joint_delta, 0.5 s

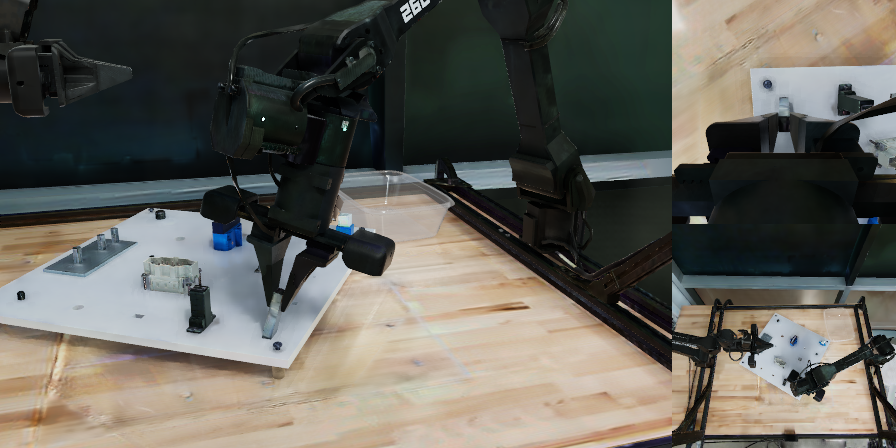R joints 23 114 84 -45 5 143, 408 154 69, 27 2 -96, 82 -52 23, 10. Camera 501 717 348, -25 -91 -33, -97 26 0

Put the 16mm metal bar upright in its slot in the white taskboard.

R479642734279456486490
